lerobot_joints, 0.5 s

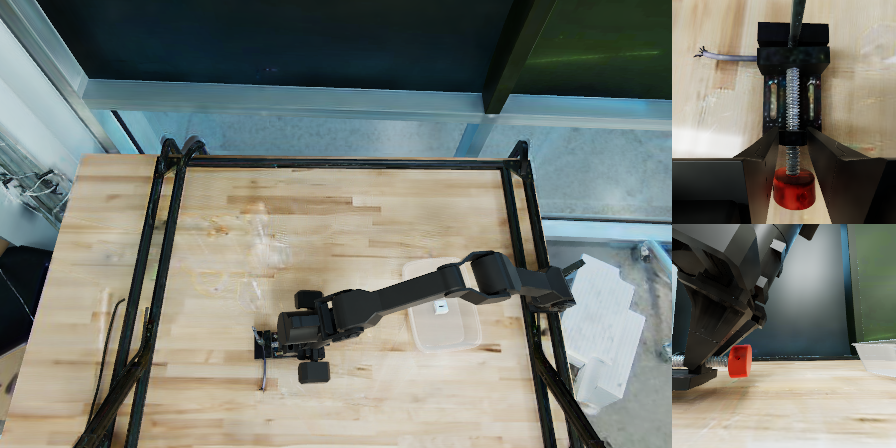R joints 12 137 110 -38 3 6, 551 111 40, 43 4 -90, 10 -100 0, 20. Camera 474 298 1056, 0 -42 -91, -100 -1 1
{"j1.pos": 12.2, "j2.pos": 136.7, "j3.pos": 110.2, "j4.pos": -37.9, "j5.pos": 2.6, "j6.pos": 5.9, "grip.pos": 23}

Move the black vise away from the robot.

{"j1.pos": 11.5, "j2.pos": 139.7, "j3.pos": 114.8, "j4.pos": -39.3, "j5.pos": 1.5, "j6.pos": 3.5, "grip.pos": 0}
